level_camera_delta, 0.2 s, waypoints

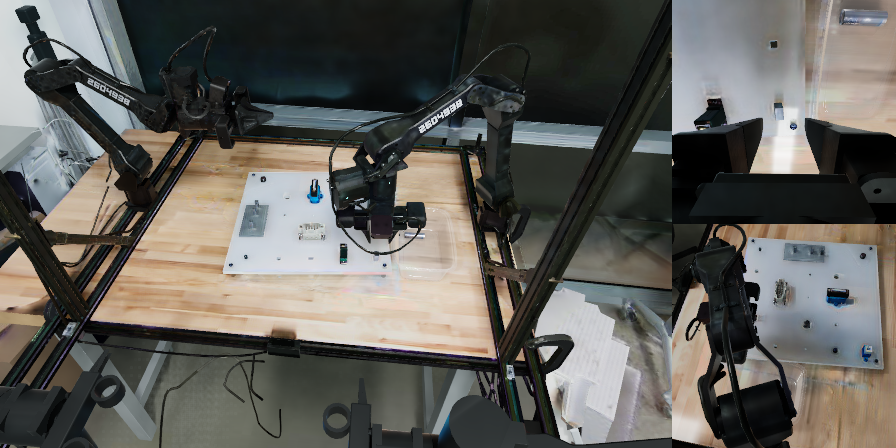R 99 666 671, 5 100 2, 100 -5 -5, 39. Camera 760, 0 68 73, 100 0 0

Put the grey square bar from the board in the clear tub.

R498505498499497501501
